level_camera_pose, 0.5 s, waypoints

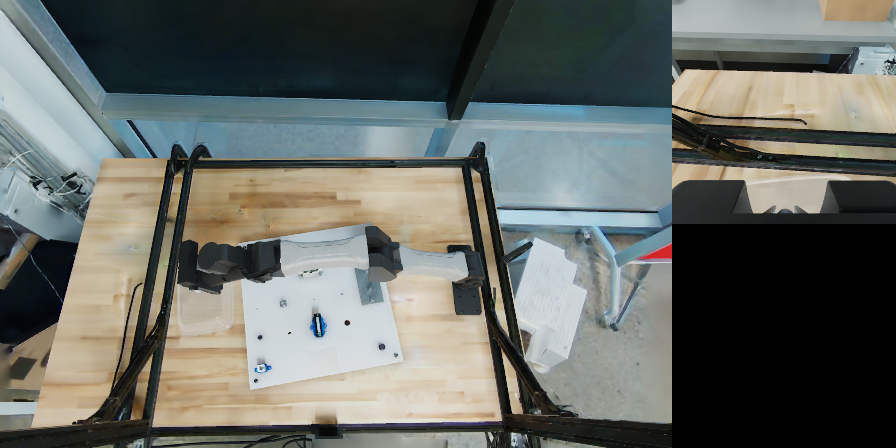R -330 951 258, -88 46 -7, -7 0 100, 14. Camera 1067, 2 91 41, 100 -2 0
R418738314412546493493500600014

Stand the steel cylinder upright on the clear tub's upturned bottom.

R418742314413548493492500600000
